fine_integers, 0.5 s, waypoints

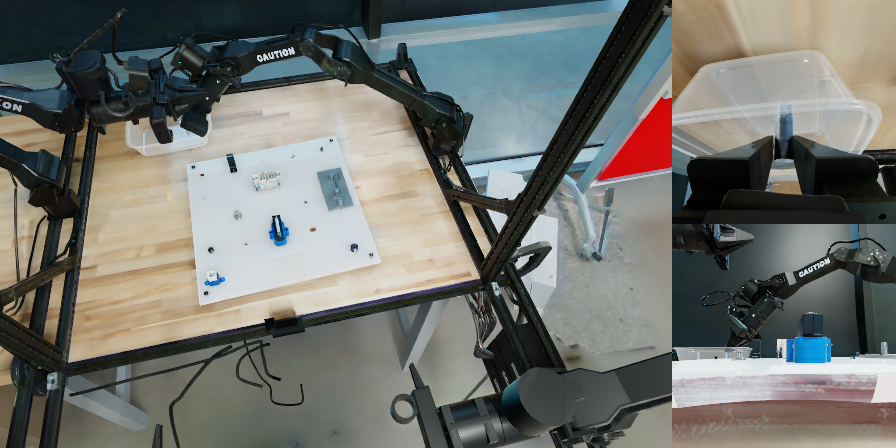R 630 -207 58, 66 -9 -74, 15 99 1, 15. Camera 440 708 838, -13 -55 -83, -97 22 0
62978,-20672,5783,1856,23998,-522,1548

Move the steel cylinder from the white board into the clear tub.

63264,-20678,5139,1877,23970,-538,0
